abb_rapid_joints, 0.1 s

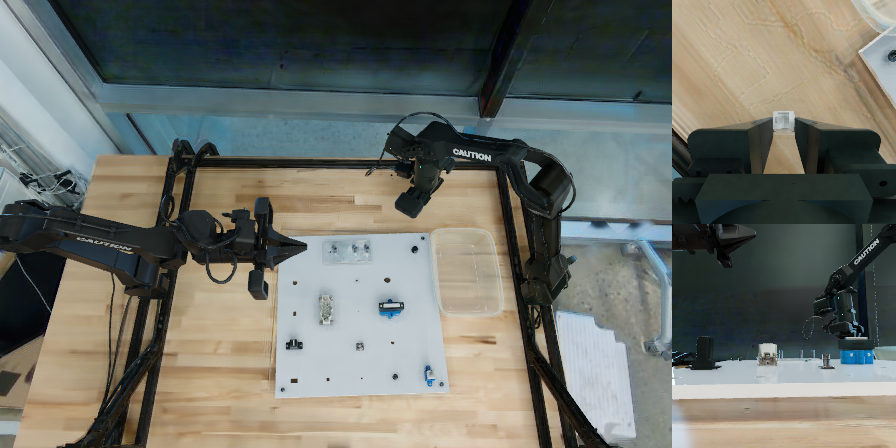R joints -42 117 83 -63 3 -5, 255 -239 50, -11 3 -99, 59 81 -4, 18. Camera 474 303 1049, 1 -42 -91, -100 -2 0
MoveAbsJ [-41.7,116.5,83.3,-62.8,2.9,-5.3], vmax, fine, tool0;
g_MoveTo 18.1;

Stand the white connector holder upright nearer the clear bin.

MoveAbsJ [-41.5,120.6,88.4,-69.3,4.2,-13.1], vmax, fine, tool0;
g_MoveTo 0.0;
